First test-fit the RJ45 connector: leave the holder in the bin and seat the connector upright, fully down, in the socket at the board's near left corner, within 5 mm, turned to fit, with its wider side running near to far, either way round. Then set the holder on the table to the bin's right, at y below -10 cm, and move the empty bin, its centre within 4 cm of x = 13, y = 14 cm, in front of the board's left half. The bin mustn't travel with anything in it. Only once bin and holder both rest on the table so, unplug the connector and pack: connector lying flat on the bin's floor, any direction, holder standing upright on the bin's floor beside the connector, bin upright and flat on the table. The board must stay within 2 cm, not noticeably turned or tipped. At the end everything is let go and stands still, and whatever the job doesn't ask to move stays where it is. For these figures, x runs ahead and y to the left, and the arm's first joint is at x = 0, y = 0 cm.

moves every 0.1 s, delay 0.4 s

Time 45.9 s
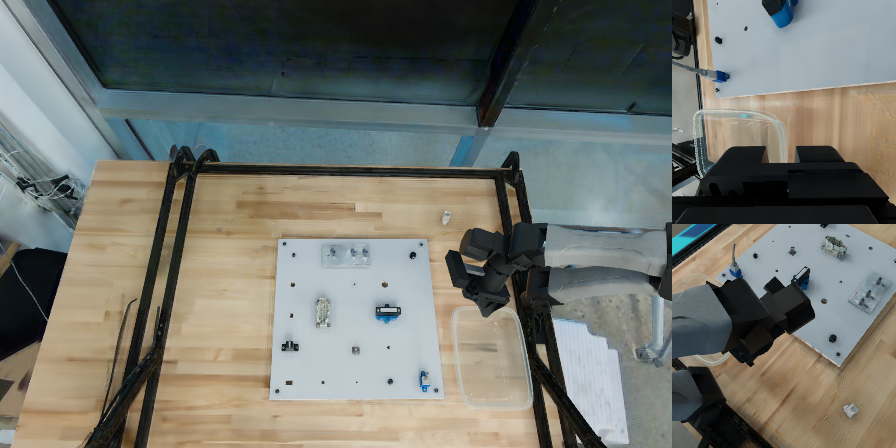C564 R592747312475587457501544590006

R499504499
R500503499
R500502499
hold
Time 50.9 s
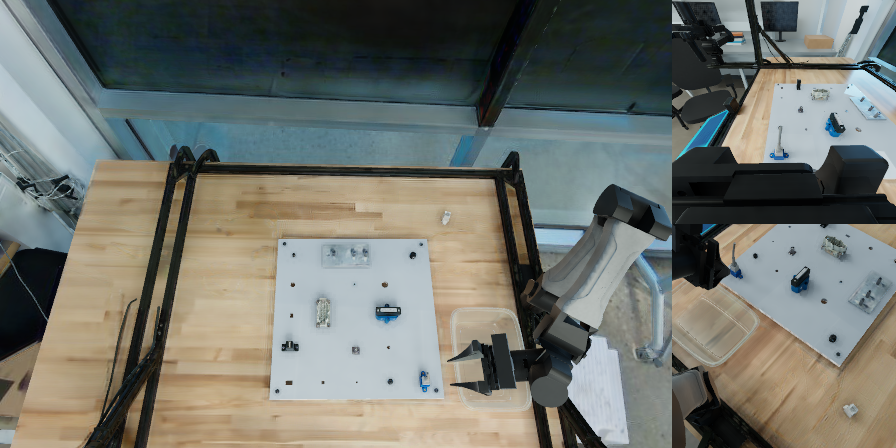C564 R564733277410543498498499600044

R496501500500502504500
R497499501499503504500
R497498502499503503500
R498498503500503503500
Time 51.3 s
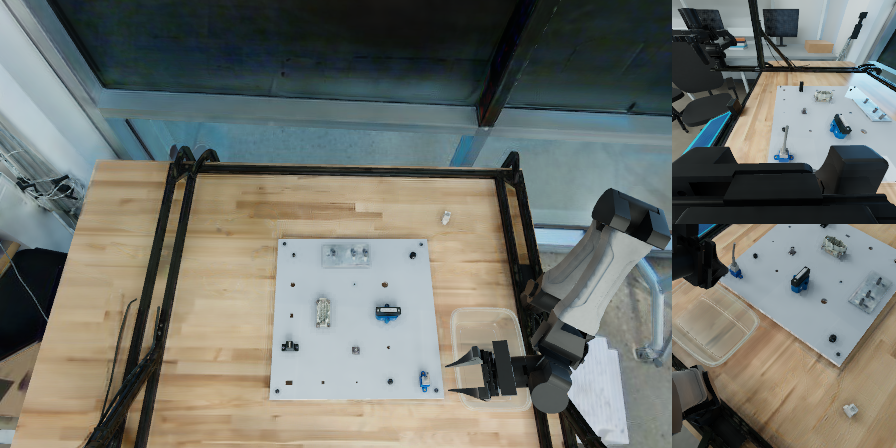C564 R564735274408540498497498600044

R498499504500503503500
R498499504500502502500
R499500503
R499500502
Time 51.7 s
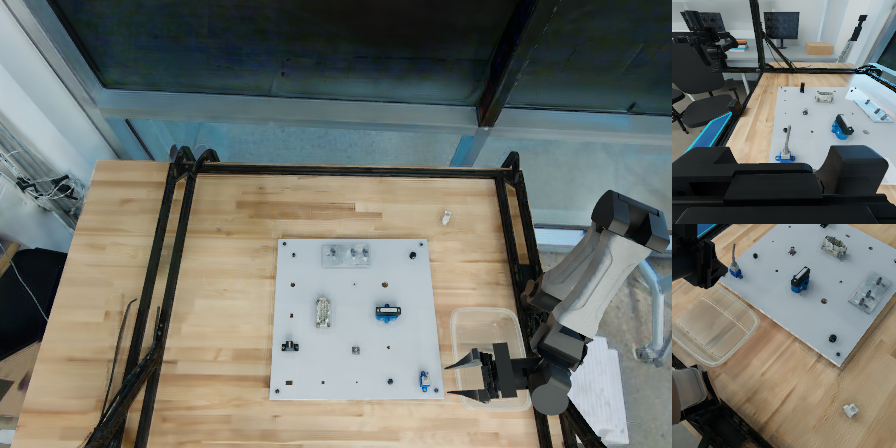C564 R563735274408539498497498600044

R499499502
hold
hold
hold
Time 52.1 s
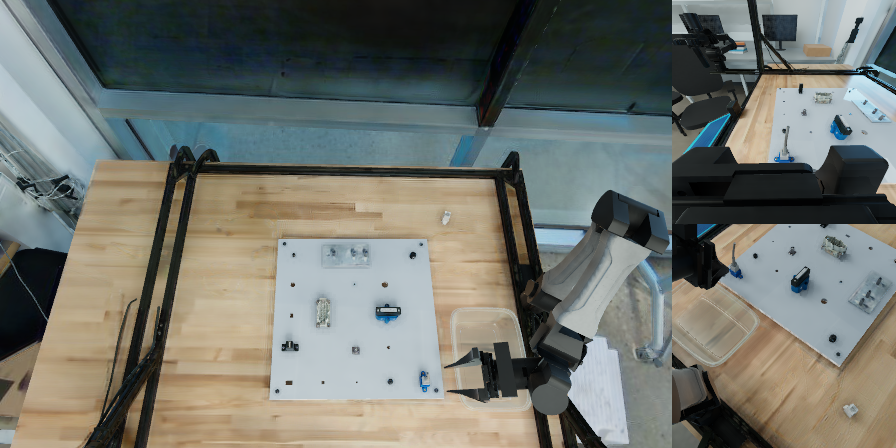C564 R563735274407537499499498600044

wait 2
R493501497498499501490
R487502493496498502490
R488502492496497502500
R487505494497497500500
R487506495497497500500
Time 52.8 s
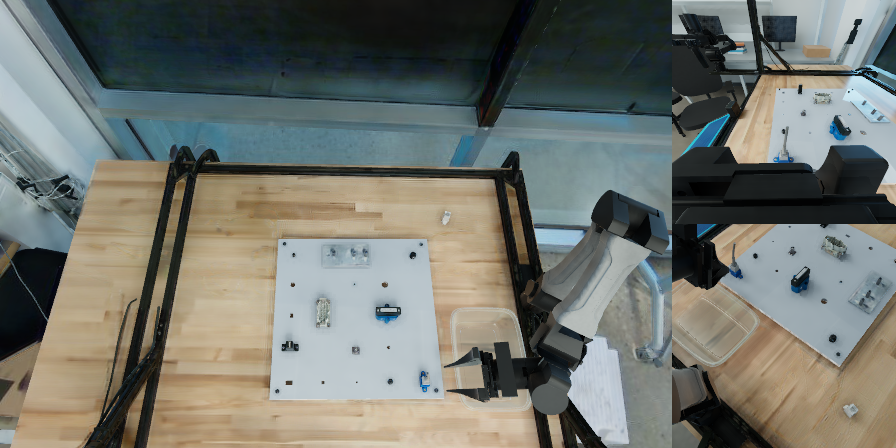C564 R563735274407537499499498600040

R487507496498498499500
R490508496
R492506496
R493505496499498499500
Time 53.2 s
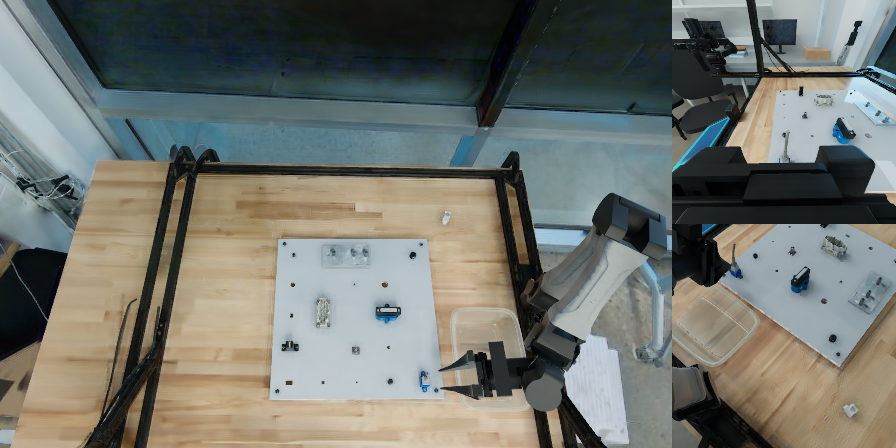C564 R560736274406535499499500600032

R493506498
R493507499500499498500
R493506499
R495505498
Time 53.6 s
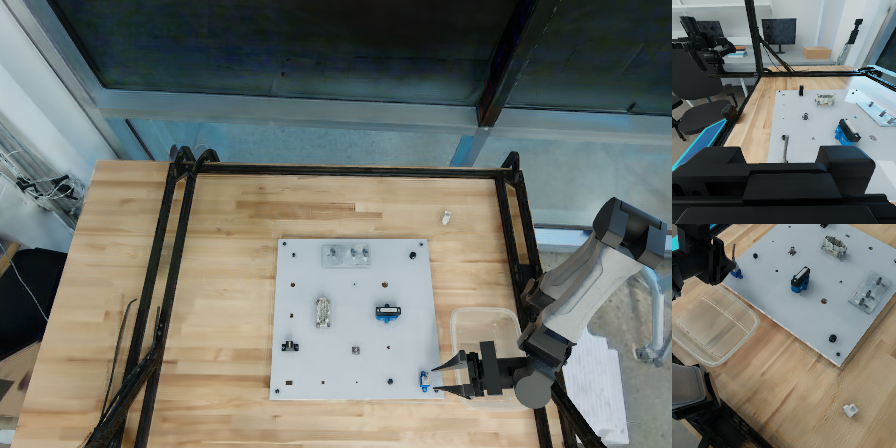C564 R557738275406535499499500600033

R497503497
R498502496
R499502496
R499502497500499498468
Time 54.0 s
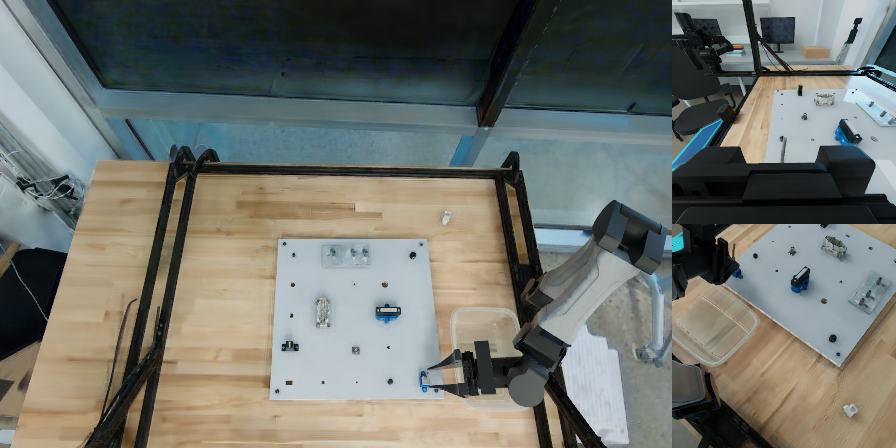C564 R555739275406535500500499600033

R499503497500499498468
R499502498500499499482
R499501498500500499495
R499501499500500499495
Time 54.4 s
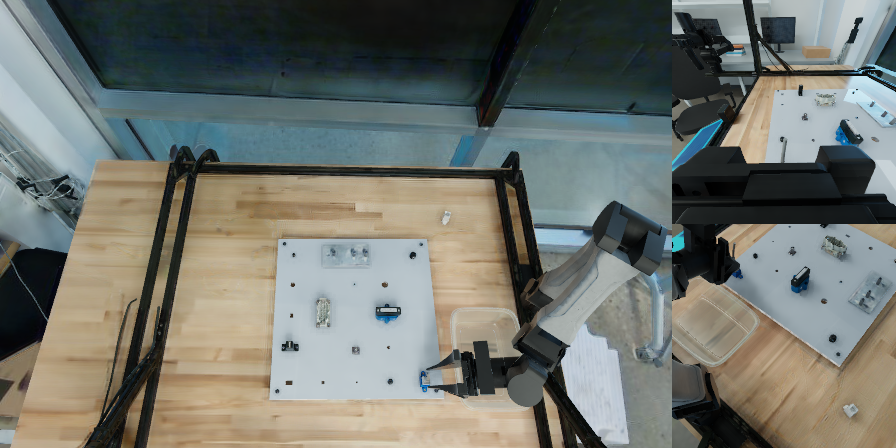C564 R555739275406535500499499600026

R499501499500500499495
R499501499
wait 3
R500497502501500498495
R502494504503500497495
R502489505503501497495
R503485506503501498495
R509477504501500498495
R515469503501499499495
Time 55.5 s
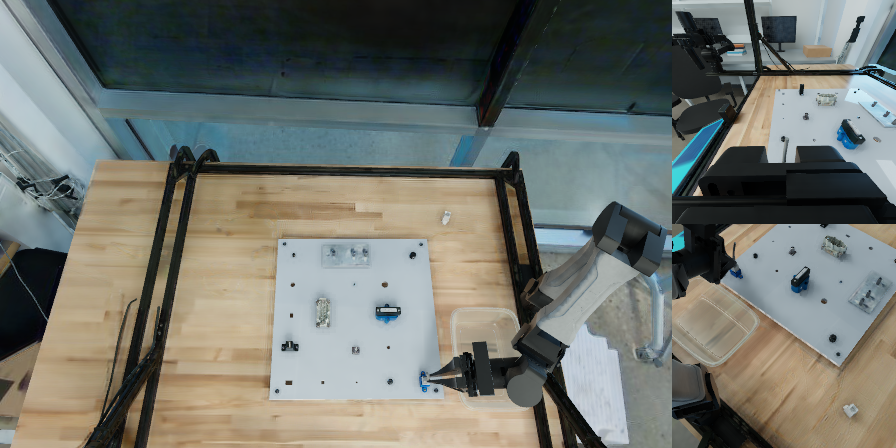C564 R554740275407536499499499600007

R521472503503494494495
R524482504506489489495
R527493505508485485495
R529499506509484483495
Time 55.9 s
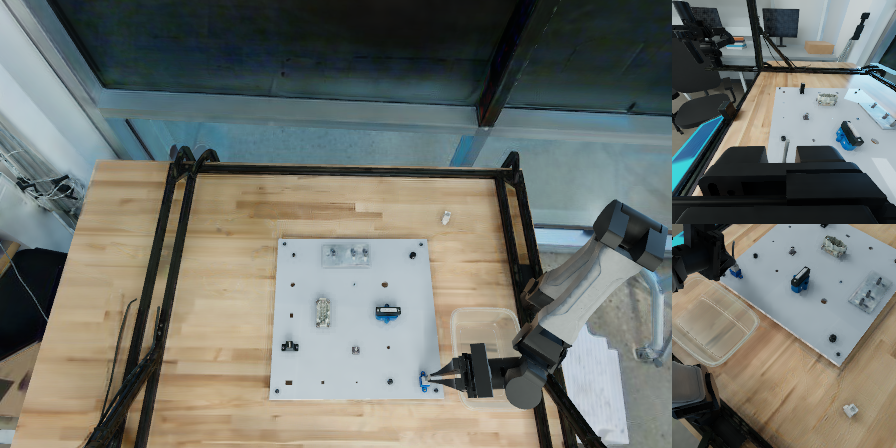C564 R555737275408539499498497600007

R530500508510483482495
R529498510510483482495
R528496510510483483495
R529496510509482483495
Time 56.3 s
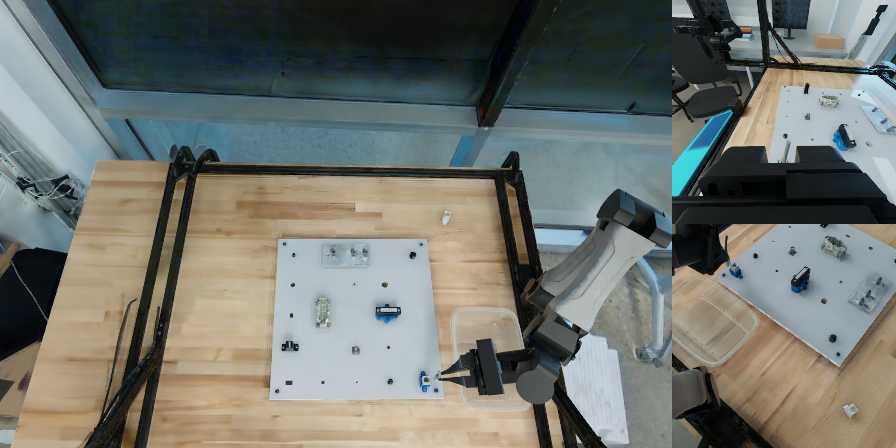C564 R560732275413548492488495599007

R530496510509482483495
R530495511509482483495
R530494511509482483495
R529493511508482484495
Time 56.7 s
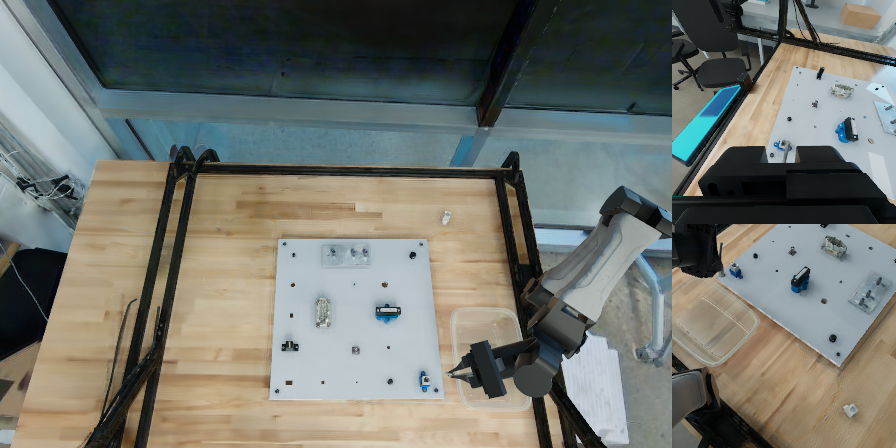C564 R566733277425564484472491596007

R529494512509482484495
R529496512509482484495
R528497511509482483495
R527499511510482483495
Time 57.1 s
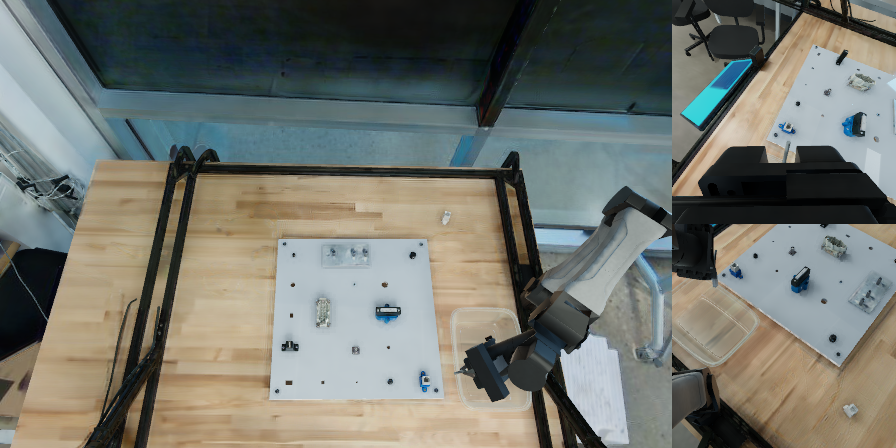C564 R573733279440577479456490589007

R526500511510482483495
R525499511509482484495
R522499511509483484495
R520498511509483485495
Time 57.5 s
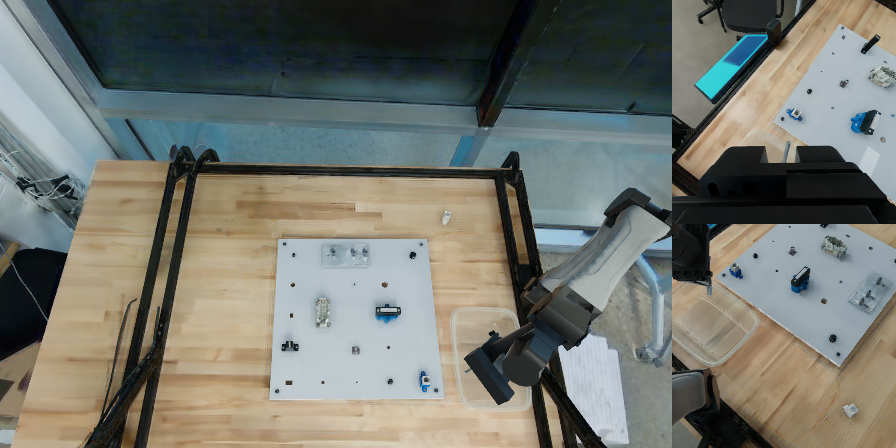C564 R579732281457587477442493581007

R519500510510483488495
R519502511511483490495
R519506511513482492495
R518509510514481494495
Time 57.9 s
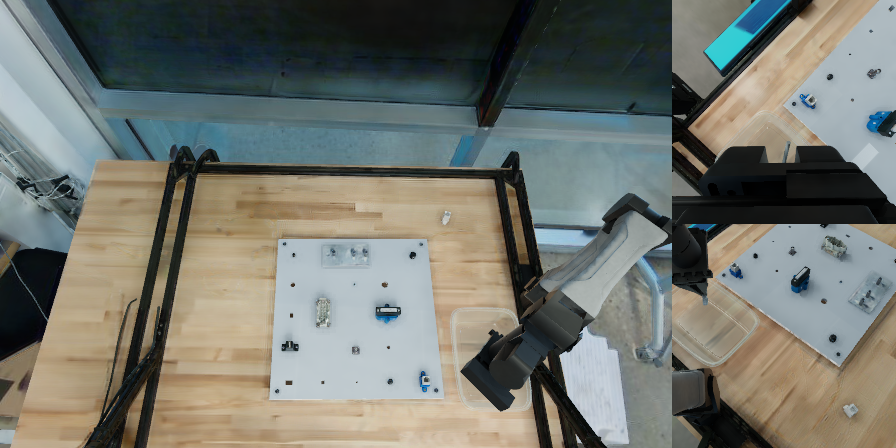C564 R584733283478596480428498570007

R518512507514479495495
R515514507514479495495
R514517509515480495495
R514520511516481495495
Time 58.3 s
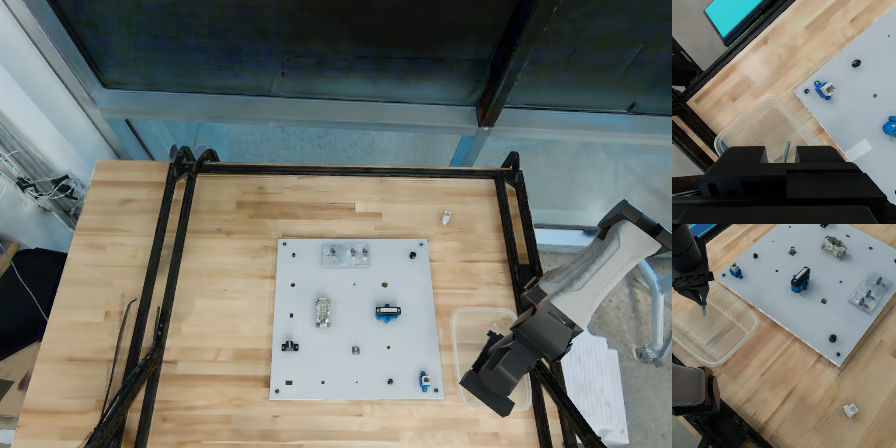C564 R588736285490599487421500561007

R512519511514483497495
R510519511512485498495
R506517509508490500495
R502516506505494502495
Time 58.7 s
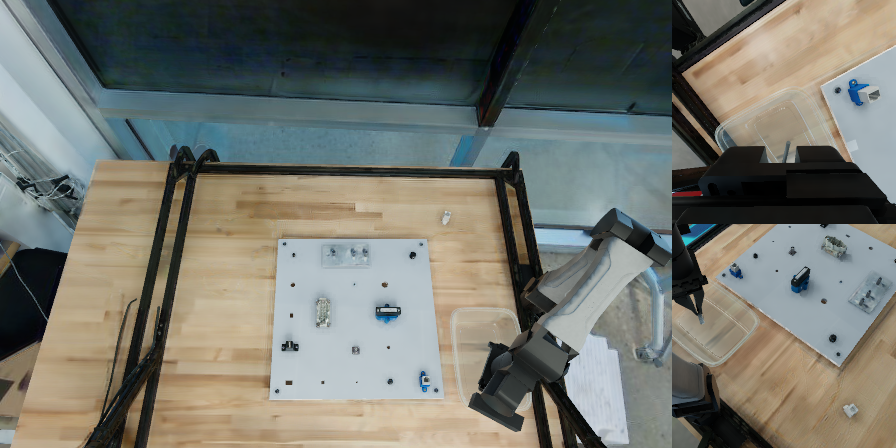C564 R592741284500600497411502545007

R499511503502496504495
R497511501501496505495
R496511500500496505495
R496512500501496505495
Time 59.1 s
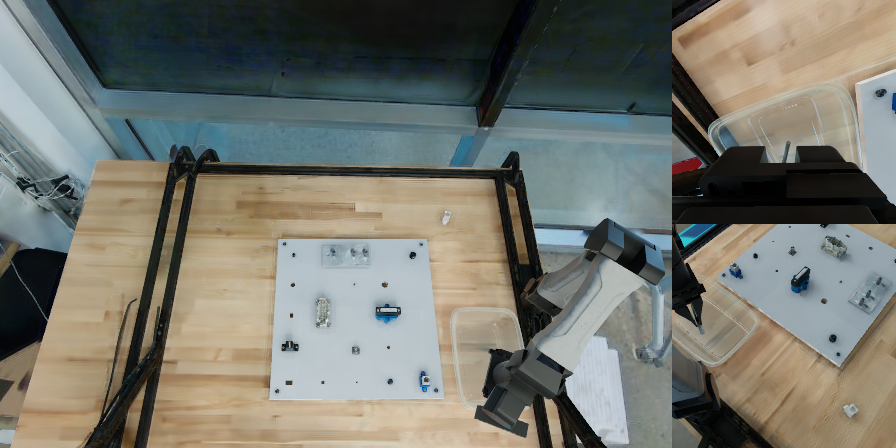C564 R596747286507600507407504535007

R498511502502496504495
R498511503502496504495
R499510504502496504495
R499508504502496504495
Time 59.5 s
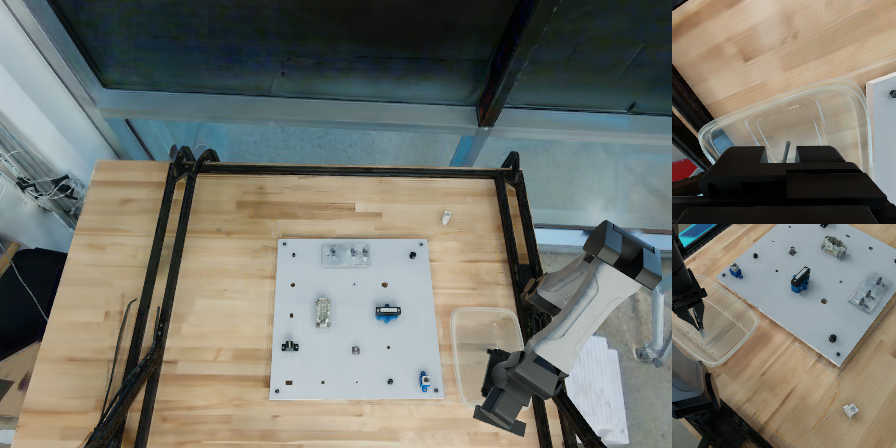C564 R596750286507599507406504535007

R498506503502496504495
R498504502501496504495
R498503502501496504495
R498503502501496504495
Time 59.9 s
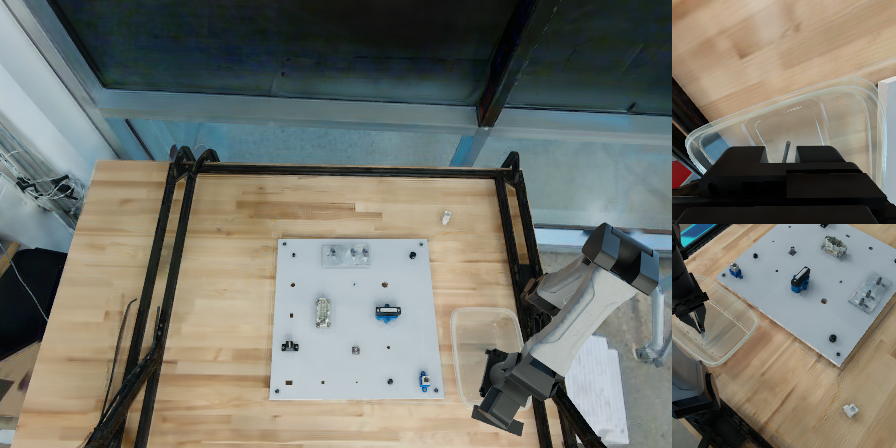C564 R597753287508599508406504535007

R498502502501496504495
R498502502501497504495
R498501502501498503495
R497501501500499503495
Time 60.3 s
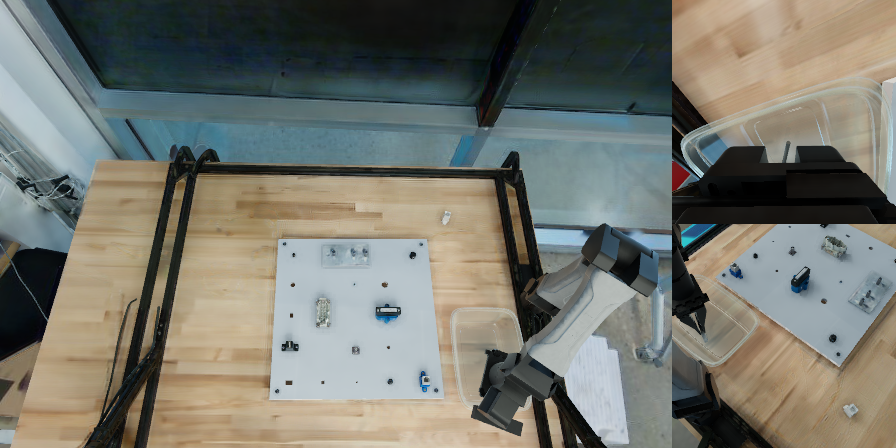C564 R597753287508599509406504535007

R497499499
R498499498
R499498498
R499498498
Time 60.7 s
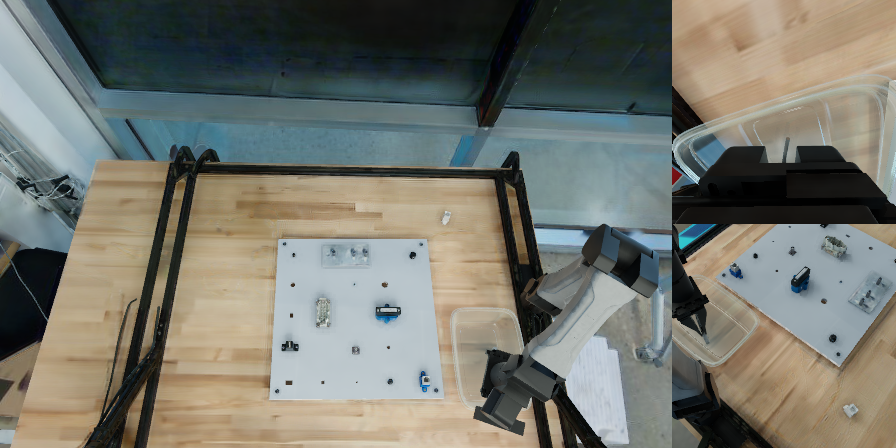C564 R597754288506599511405502532007

R499499498
R499499498
hold
hold
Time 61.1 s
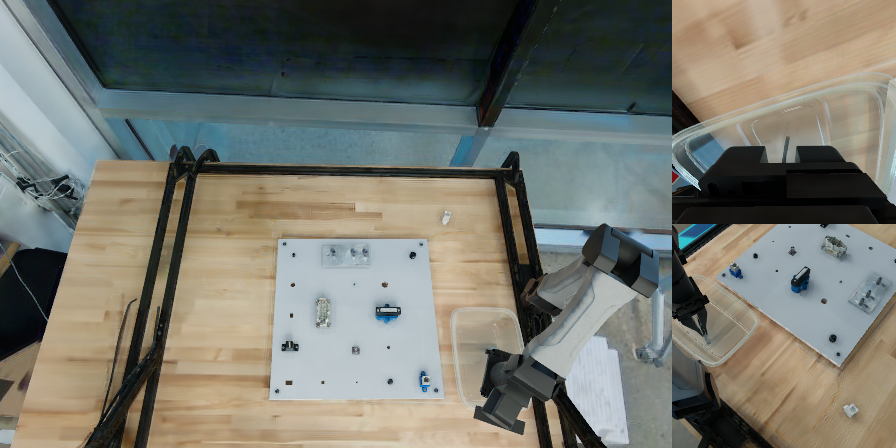C564 R597754288504599511405501532007

hold
R500499499500500499519
R501499499500500499519
R501499499500500499517
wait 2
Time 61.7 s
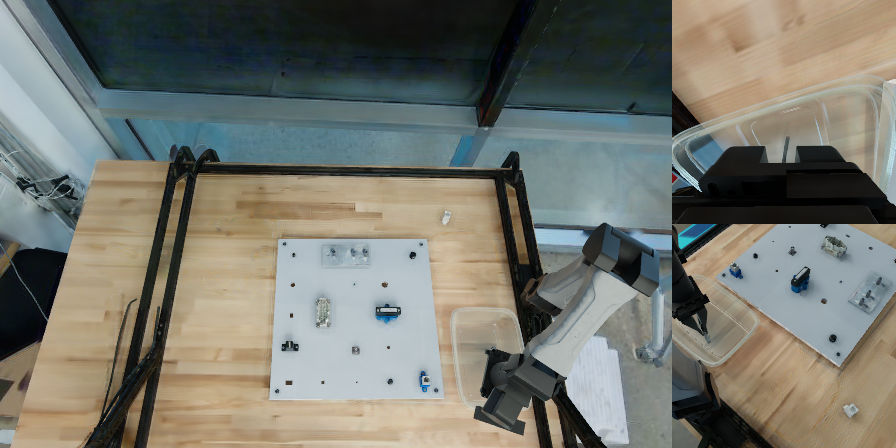C564 R596754288503599511405500532007

hold
hold
hold
hold
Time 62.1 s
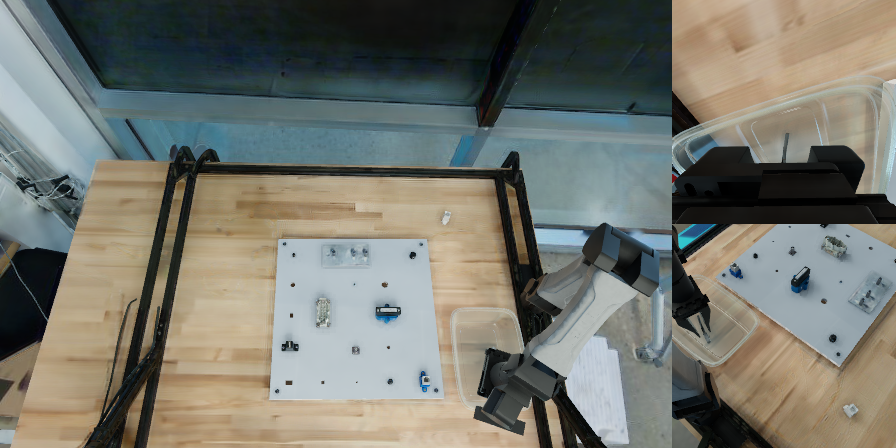C564 R596754288503599511405500532024

hold
R503485504502500499500
R506471509504500497500
R506457510504500497500
R507450512504500497500
R504455518502503499521
R502463524500506500521
R500475534499511501510
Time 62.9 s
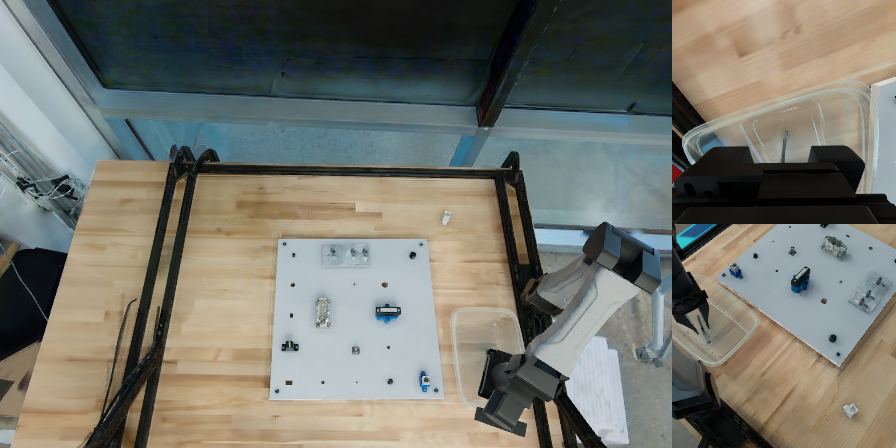C564 R595750287503599510405500532024

R496482539497516502500
R495489543495518503500
R497495547496518502500
R501500550496517501500
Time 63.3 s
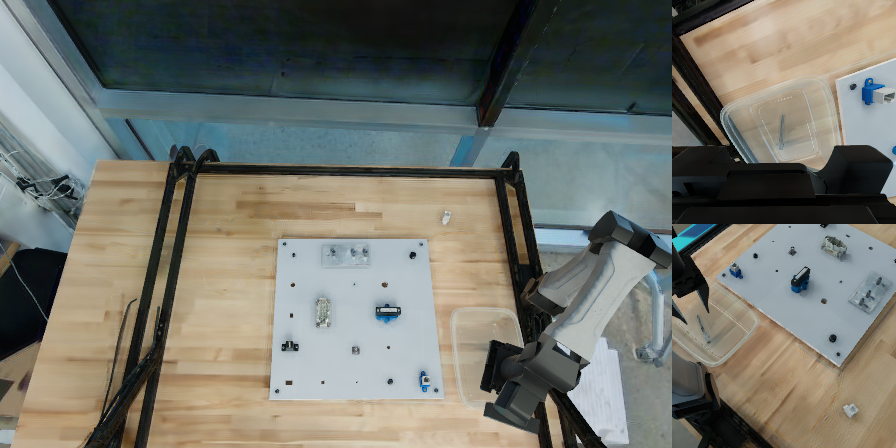C564 R595737288500600506406498534046

R502501549496516499500
R503502546495515500500
R503503544494515500500
R503505542493515500500
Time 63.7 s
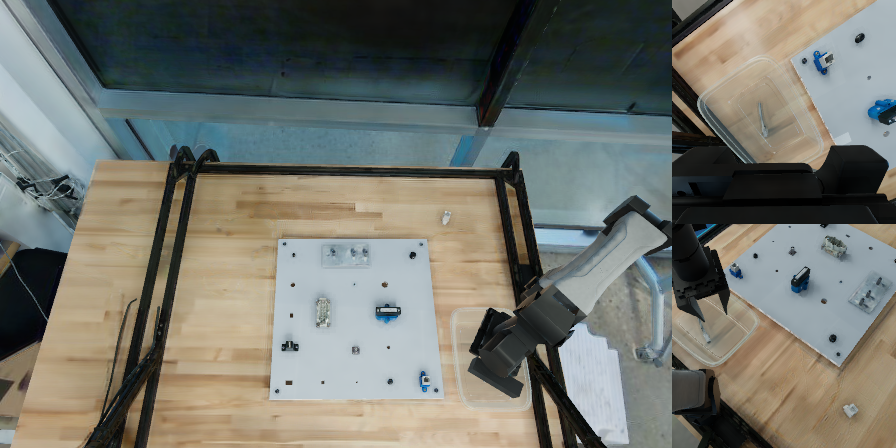C564 R590731300492600498416495553044

R502505540492515500500
R501506539492515501500
R500507538491515503500
R498507538493515504505
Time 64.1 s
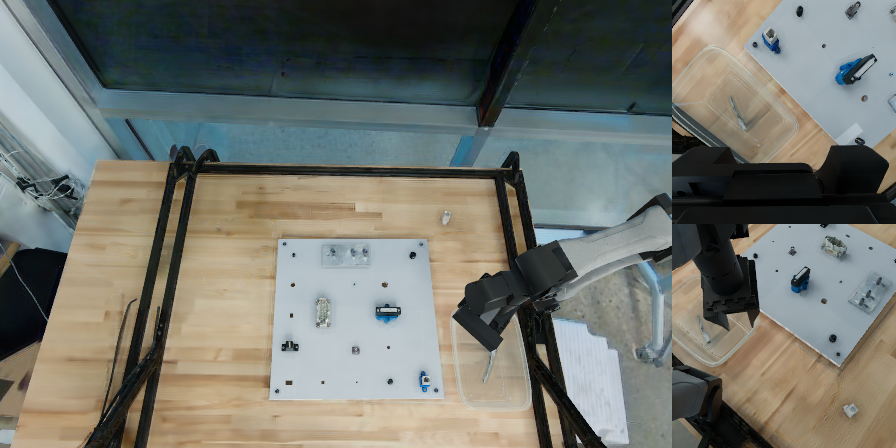C564 R587729315485599494430494572044

R495508539495516504505
R494508527497510503500
R491508529498511503500
R489508534498514504500
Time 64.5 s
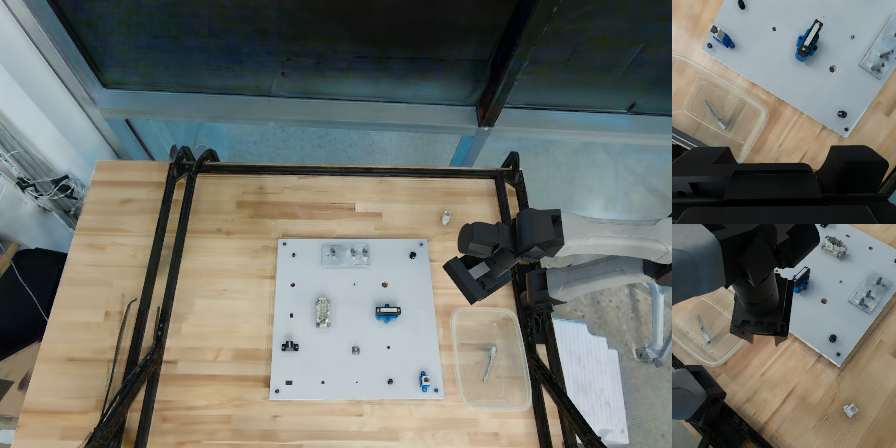C564 R586729330480598491449498586045

R490506532499513504500
R489505537500515505500
R487504539500516506500
R487504534500514506500
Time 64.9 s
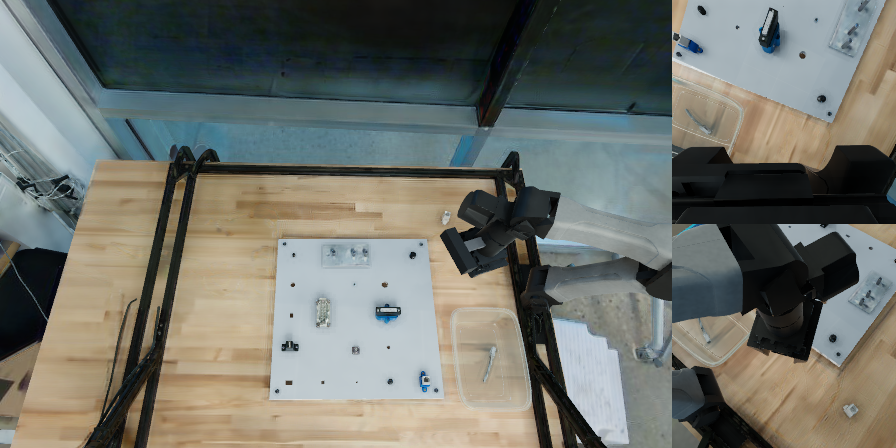C564 R586730340477597492464499593049

R489506539500516505500
R489506540500517505500
R490505536500515505500
R490506539500517505500
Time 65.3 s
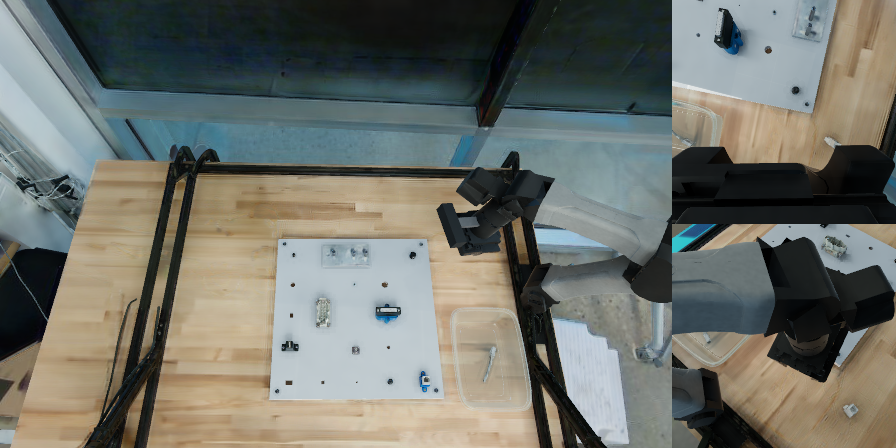C564 R585732351474596495481499598049

R490506540500519506500
R491506535499518505500
R492507534500517505500
R491507530500515505500
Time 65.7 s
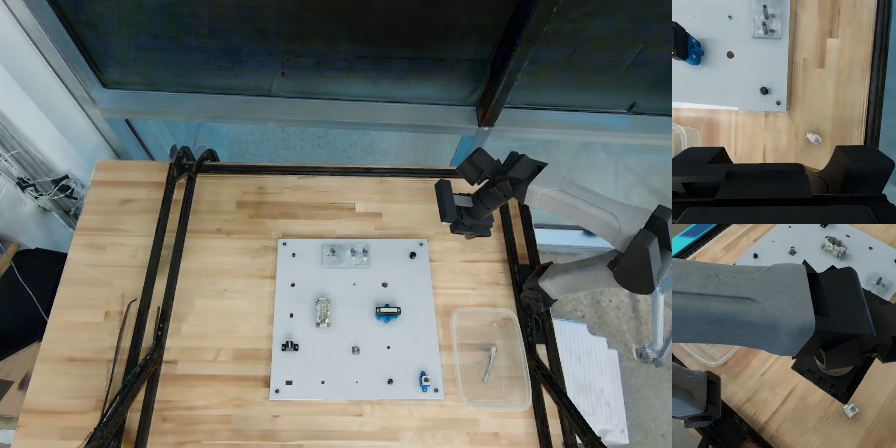C564 R584733361471596500495499600049

R492508530500515505500
R493507526500513504500
R495510517500509503500
R497512511499506502500
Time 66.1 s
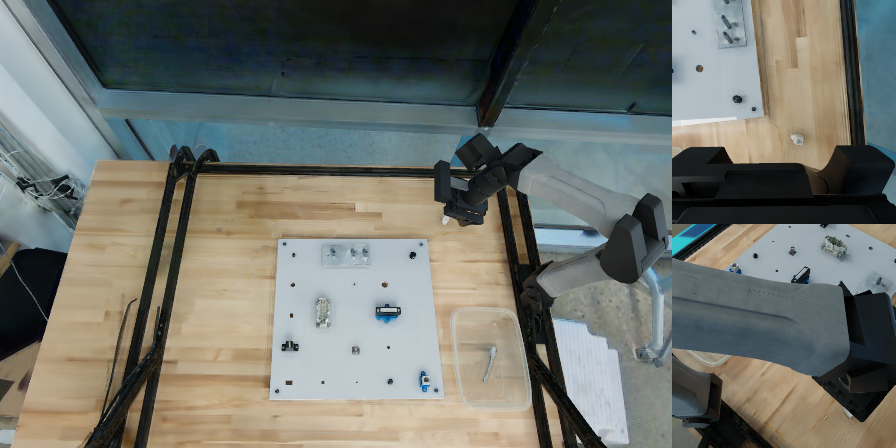C564 R582735371468595504510499599049

R499514507498504501500
R502517504497504500500
R503518501497503499500
R504520499496503499500
